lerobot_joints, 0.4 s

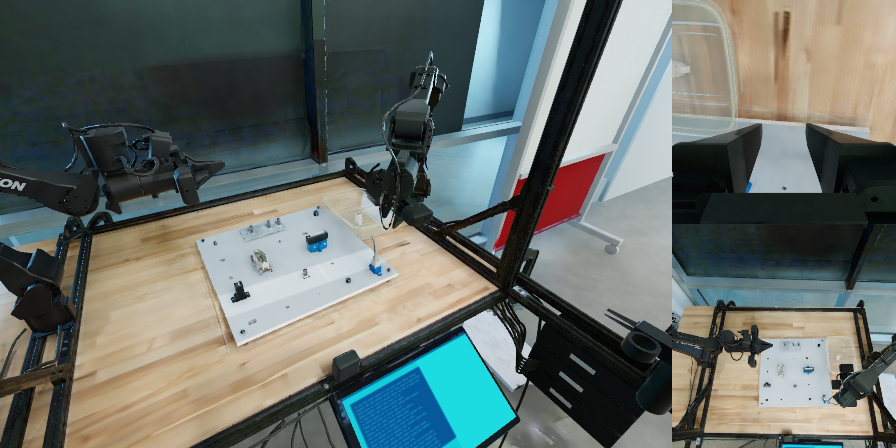R joints 41 88 66 -75 9 41, 192 134 116, 2 -18 -98, -2 98 -18, 37. Camera 640 670 536, -41 -74 -53, -88 48 0
{"j1.pos": 41.5, "j2.pos": 87.8, "j3.pos": 66.4, "j4.pos": -74.9, "j5.pos": 9.0, "j6.pos": 40.9, "grip.pos": 47}

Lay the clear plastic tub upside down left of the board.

{"j1.pos": 41.0, "j2.pos": 84.4, "j3.pos": 60.0, "j4.pos": -76.0, "j5.pos": 13.2, "j6.pos": 42.1, "grip.pos": 48}
